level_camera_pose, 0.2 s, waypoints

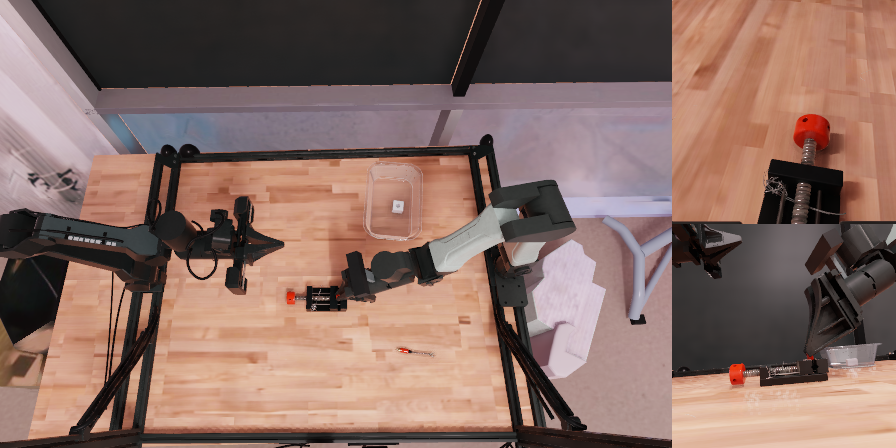R 15 1017 244, -86 48 -16, -18 0 98, 8. Camera 1065, 0 92 39, 100 0 0
R504754311414548484482500598008

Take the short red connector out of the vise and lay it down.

R504749311414548484482500598000
